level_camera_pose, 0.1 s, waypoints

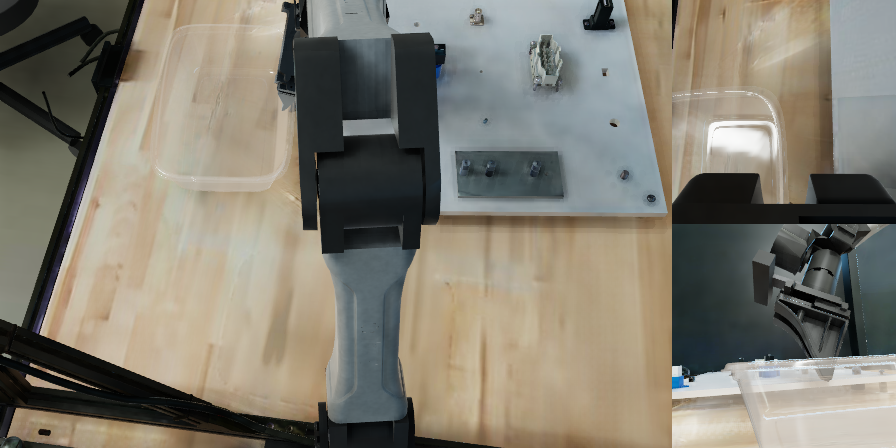R -55 797 601, -31 86 41, 94 35 -2, 5. Camera 843, 0 87 48, 100 0 0
R486699400469586541594535498005

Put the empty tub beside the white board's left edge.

R487700400470586541594534498036
